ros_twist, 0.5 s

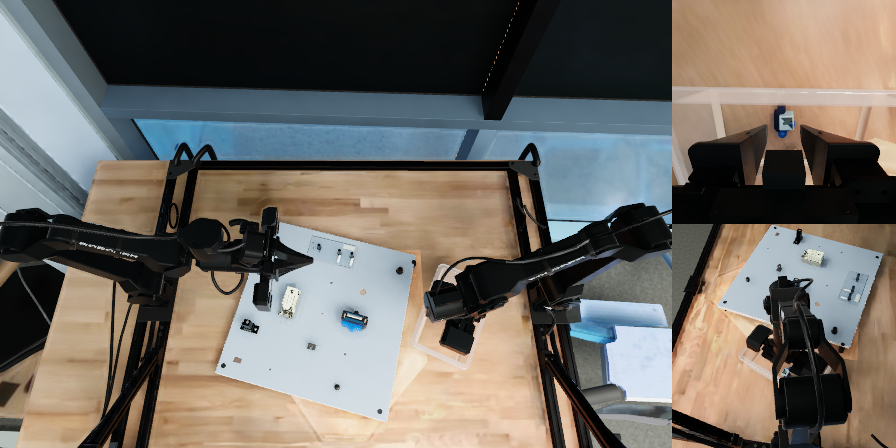R 206 53 40, -1 -1 -100, 39 92 -1, 32. Camera 470 309 1046, 2 -43 -90, -100 -2 -1

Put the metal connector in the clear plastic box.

twist: {linear: {x: 0.099, y: 0.016, z: 0.087}, angular: {x: -0.04, y: -0.13, z: 0.03}}
gripper: {position: 0.032}
